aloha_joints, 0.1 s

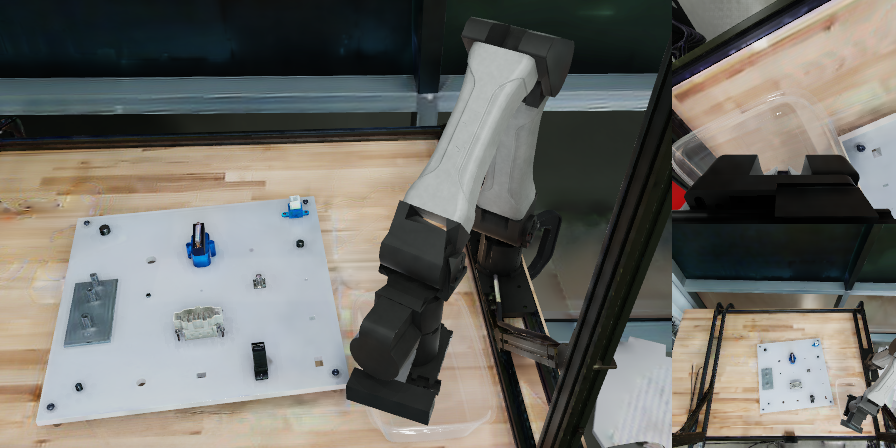R joints 56 100 60 -52 0 -11, 143 194 35, -1 -2 -100, 92 -39 0, 14. Camera 264 754 762, -2 -76 -66, -100 3 0
[0.971, 1.737, 1.045, -0.904, 0.001, -0.195, 0.19]

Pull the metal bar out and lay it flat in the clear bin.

[0.988, 1.779, 1.044, -0.856, -0.003, -0.197, 0.14]
